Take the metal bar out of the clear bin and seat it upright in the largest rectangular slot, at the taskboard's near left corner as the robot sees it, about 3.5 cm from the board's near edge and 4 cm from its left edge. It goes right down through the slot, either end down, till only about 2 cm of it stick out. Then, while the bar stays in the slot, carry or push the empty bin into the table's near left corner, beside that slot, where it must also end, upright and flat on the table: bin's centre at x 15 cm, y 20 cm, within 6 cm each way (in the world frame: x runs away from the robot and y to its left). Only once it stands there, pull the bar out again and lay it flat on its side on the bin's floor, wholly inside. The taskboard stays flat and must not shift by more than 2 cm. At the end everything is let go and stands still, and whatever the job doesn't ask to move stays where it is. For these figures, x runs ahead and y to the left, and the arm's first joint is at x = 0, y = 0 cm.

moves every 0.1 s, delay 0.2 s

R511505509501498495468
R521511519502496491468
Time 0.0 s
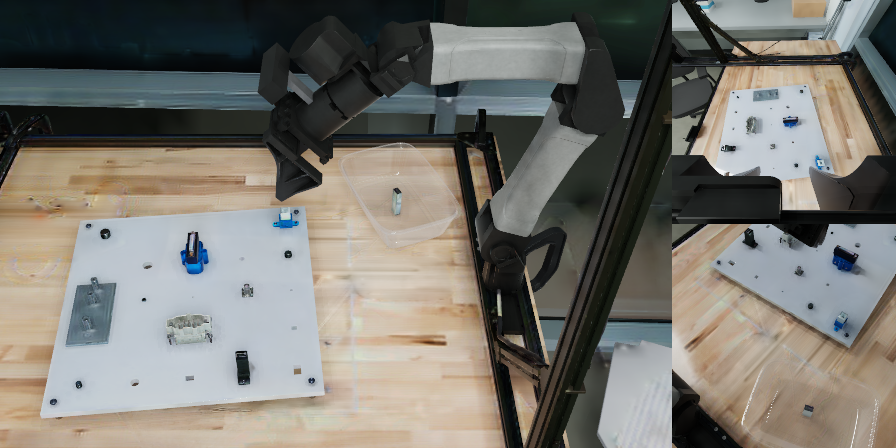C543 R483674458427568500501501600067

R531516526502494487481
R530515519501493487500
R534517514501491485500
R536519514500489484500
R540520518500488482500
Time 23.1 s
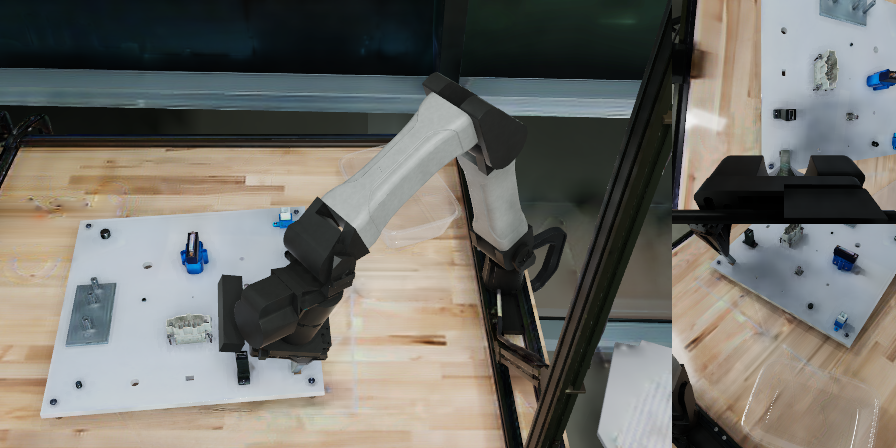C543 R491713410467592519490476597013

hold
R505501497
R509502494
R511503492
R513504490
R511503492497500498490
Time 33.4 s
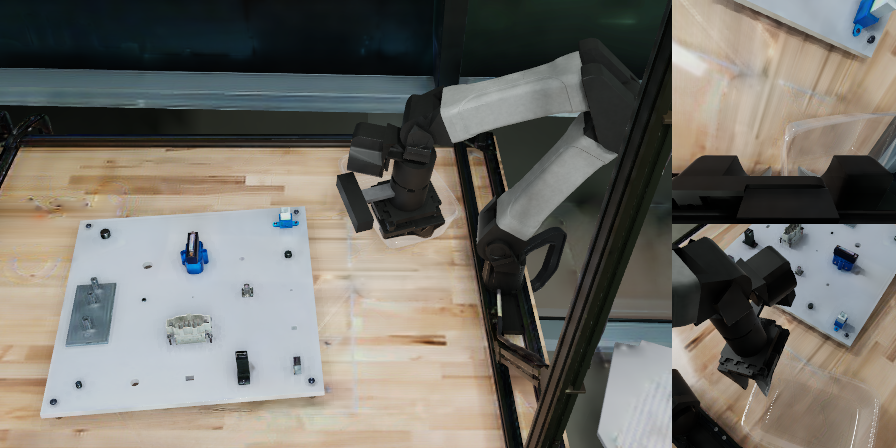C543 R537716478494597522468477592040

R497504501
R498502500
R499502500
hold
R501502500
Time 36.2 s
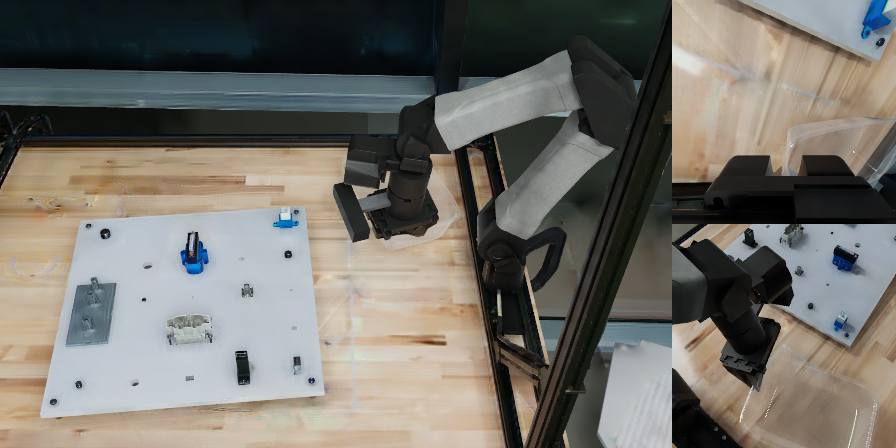C543 R536717472495597524466475591006

R500496456498513501500
R499496455498513501500
R499496454498513501500
R498497453498513502500
R498497451498513502500
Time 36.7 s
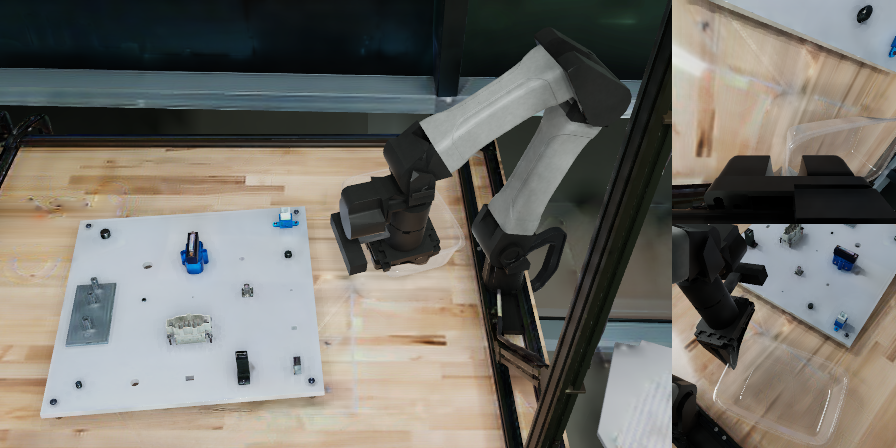C543 R536717457497597526471475592006

R498497451497512502500
R497497450497511502500
R497496450497511502500
R497497449497510501500
R497497449496510501500
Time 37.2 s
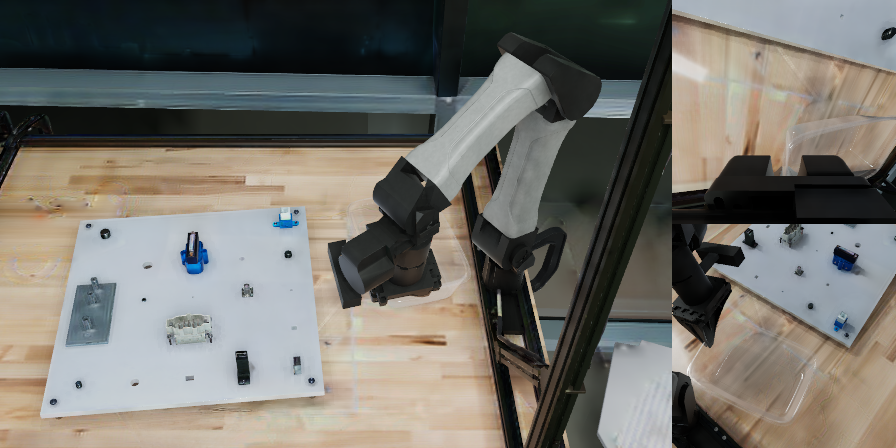C543 R535717440498596528478472594006

R497497449496509501500
R497497449496508501500
R497497448496507501500
R498498448497507501500
R498497449497507501500
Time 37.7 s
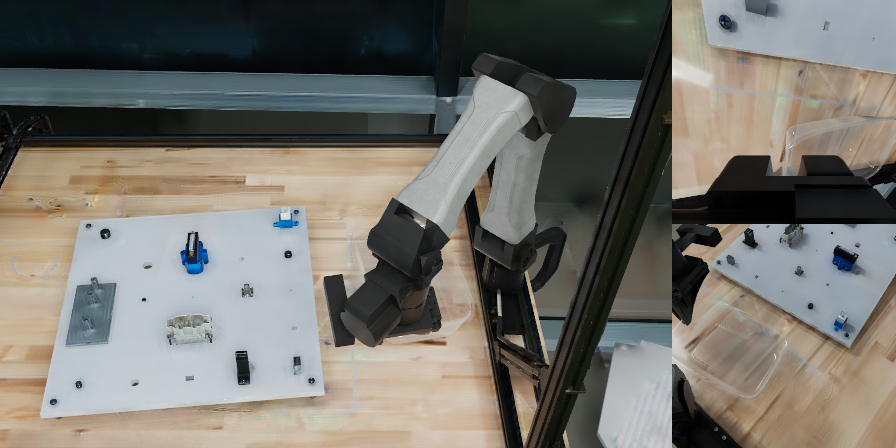C543 R534717420498596527484473595006

R499498449497506501500
R499498449497506500500
R499498451497505500500
R499498453498505500500
R500499457498505500500
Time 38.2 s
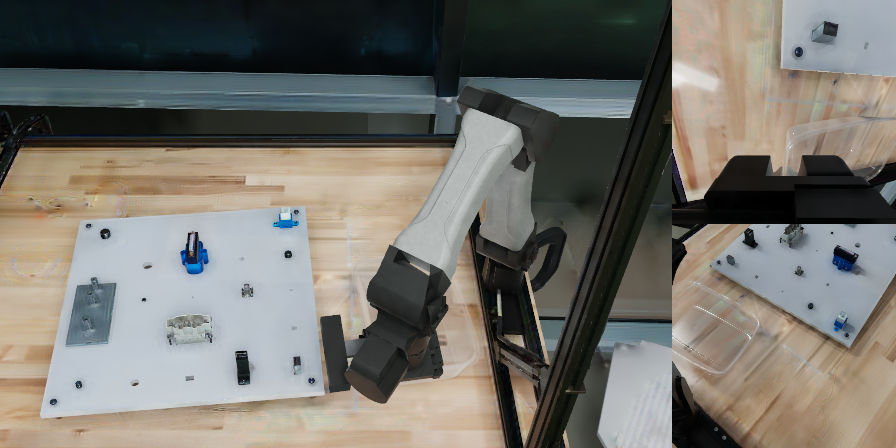C543 R533718403498596527487473595006

R501499463498504499500
R502499469498503499500
R502499476498503499500
R502500479498502499500
R502500481498502499500
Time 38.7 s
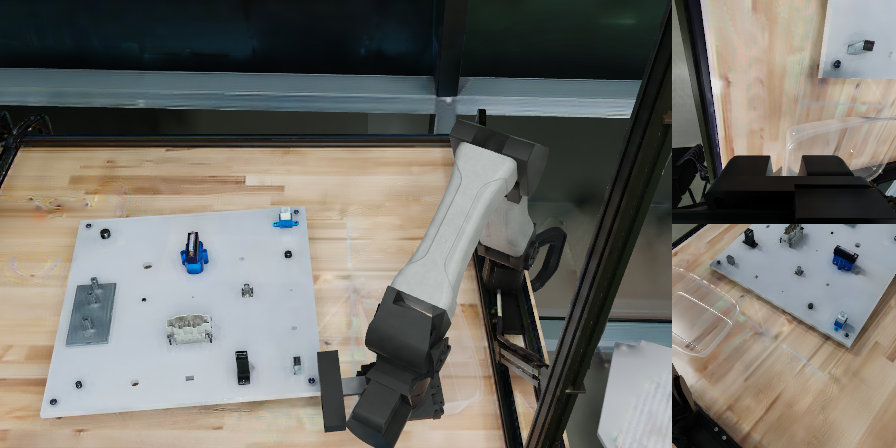C543 R532718391498596527489473596006

R502500481498502499500
R502500481497502499500
R502501481497501499500
R502501481497501500500
R502501481497501500500
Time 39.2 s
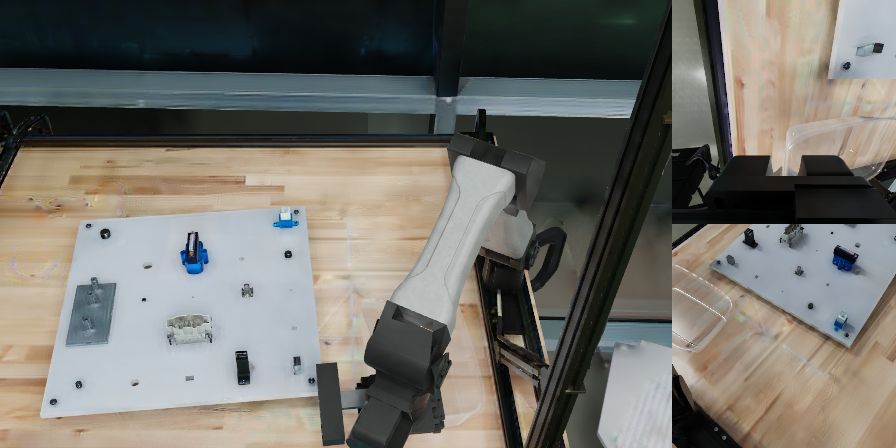C543 R532718387499596528490472596006

R502501484497501500500
R501501487497501499500
R501501489497501499500
R501501489497501500500
R501501489497501500500
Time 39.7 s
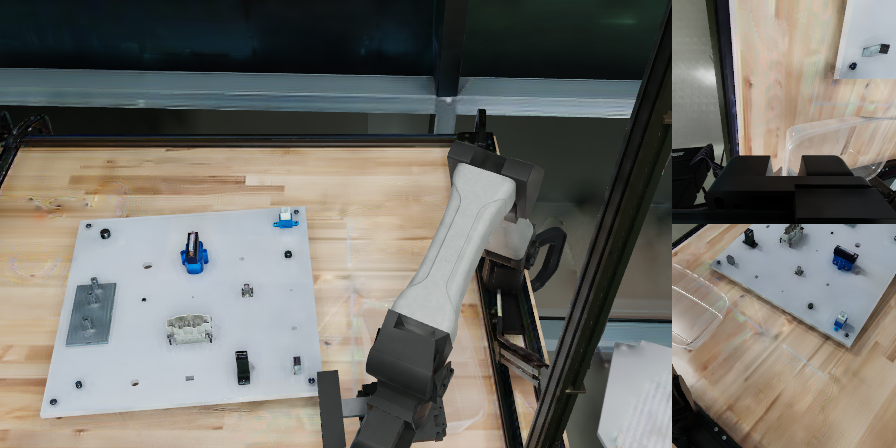C543 R532718385499596528490472596006

R501501489497501500500
R501501491497501499500
R501501494
R501501496
R500501497
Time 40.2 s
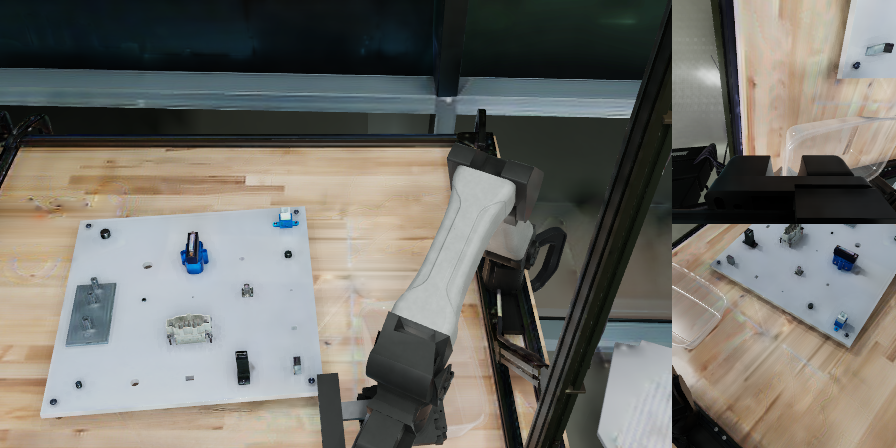C543 R533718384499596527491473596006

R500501497
R500501498
hold
hold
hold
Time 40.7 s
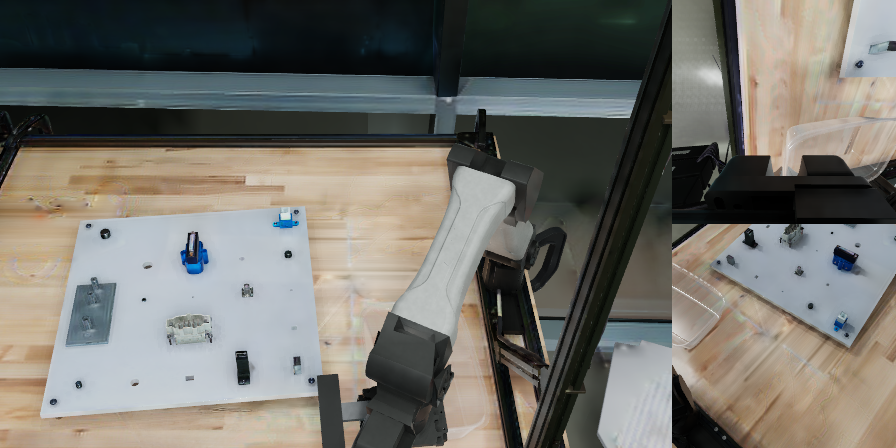C543 R533718383500596526491474596006

R500500499500500500530
R500500499500500500530
R499500501501500501521
R499498505
R499497506
R499497506
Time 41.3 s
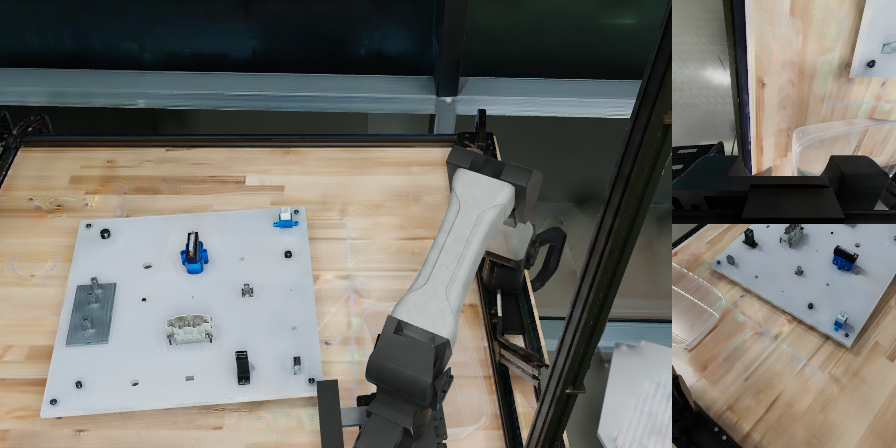C543 R533719381501597523491477597037

R500485505497499500500
R500473504491499500500
R497456505483499501500
R495442506477499502500
R482452515480499508500
R472471524487498513500
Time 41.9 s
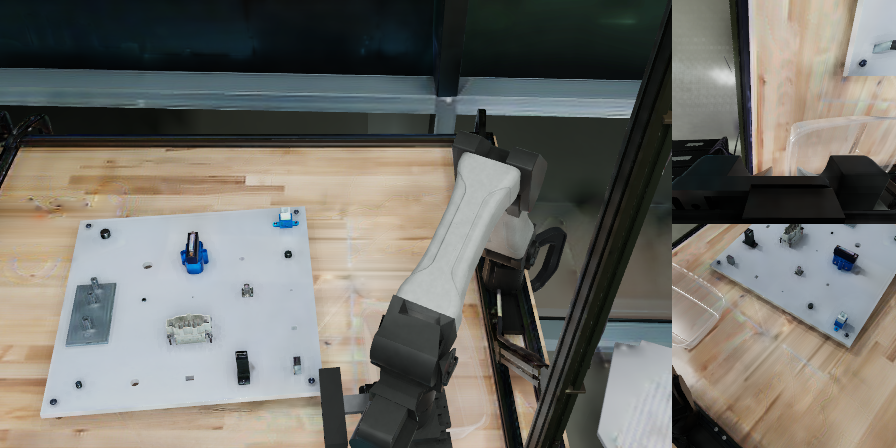C543 R532707382499600510492490599037

R471491526494497513500
R467500527498497516500
R462500527498497519500
R461497527497497520500
R458493528497497522500
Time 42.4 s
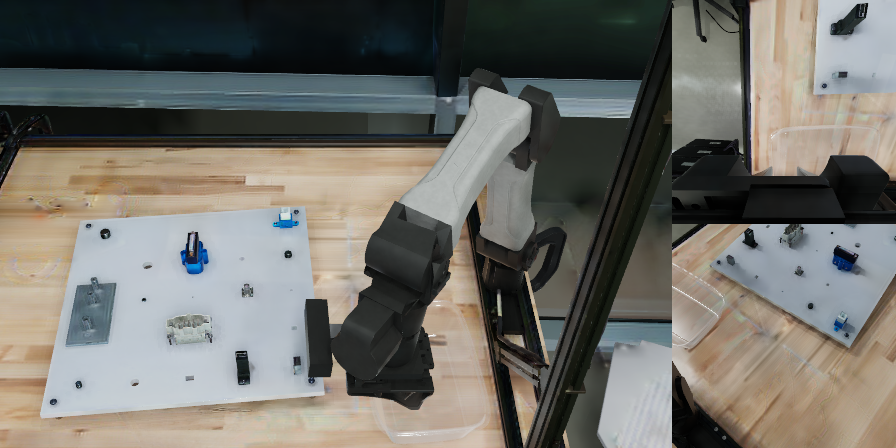C543 R524704391487599502492497600037

R455493528497497523500
R458495526498497522500
R457495527498497523500
R456496528498497524500
R459495526498498522500
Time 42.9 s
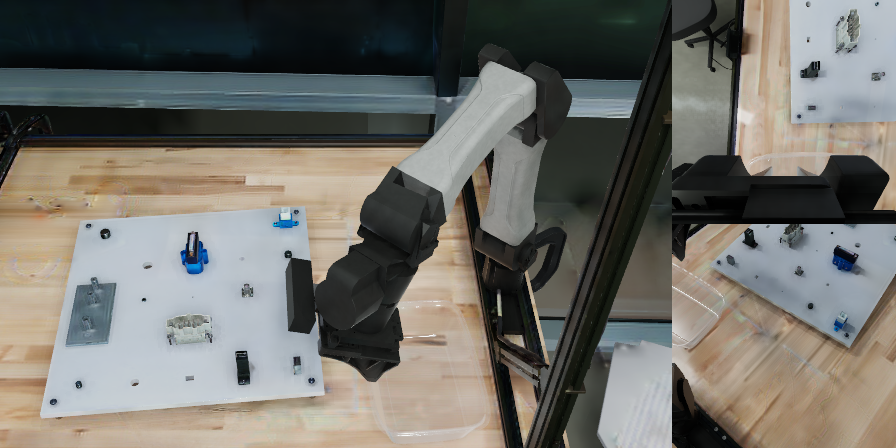C543 R509704402463593498491499600037

R461500521498498522500
R465504515498498521500
R471508512499498519500
R474506510499498517500
R478499506498499514500
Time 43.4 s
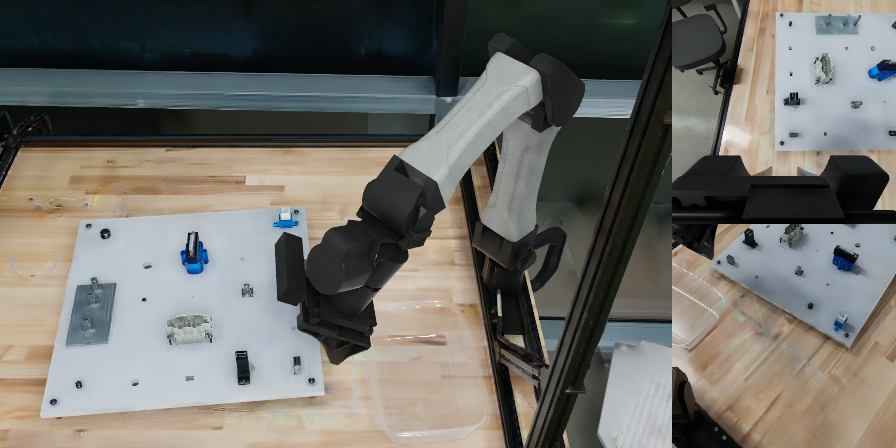C543 R500709409447585496490498599037

R480496504498499513500
R483496504498500512500
R486499506499500511500
R489501508500500509500
R489501508500500509500
